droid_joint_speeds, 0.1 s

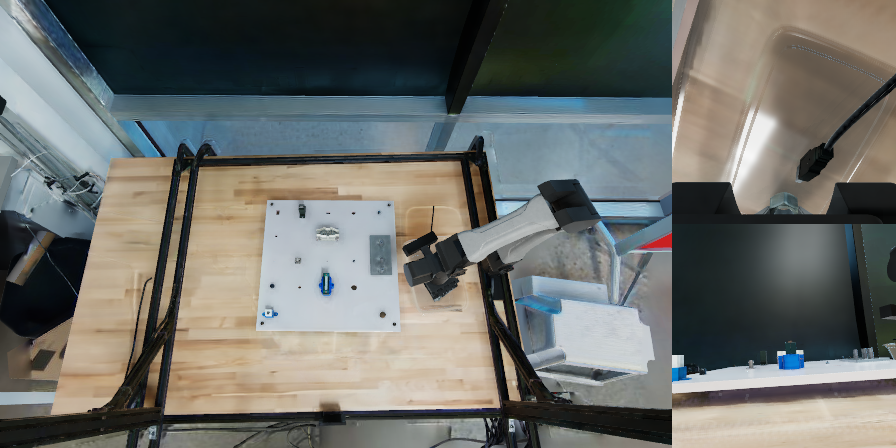R joints 15 78 38 -50 0 78, 164 89 19, 0 0 -100, -89 -45 0, 20. Camera 439 317 1078, 0 -39 -92, -100 2 -1

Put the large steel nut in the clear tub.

[-0.05, 0.01, 0.02, -0.01, -0.06, -0.05, 0.55]
